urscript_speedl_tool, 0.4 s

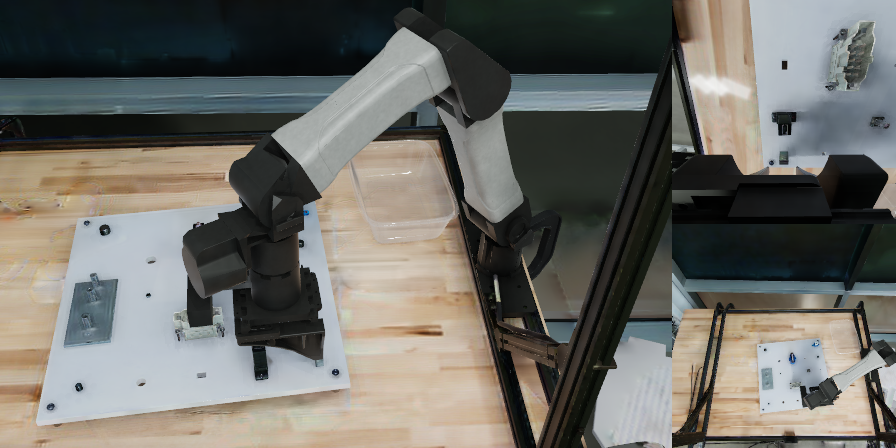R -28 685 570, 0 100 -1, -15 1 99, 40. Camera 762, 0 66 76, 100 0 0

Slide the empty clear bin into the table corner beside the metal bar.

speedl(in_tool([-0.085, 0.099, -0.011, -0.10, 0.01, -0.02]), a=5)
rq_move(117)
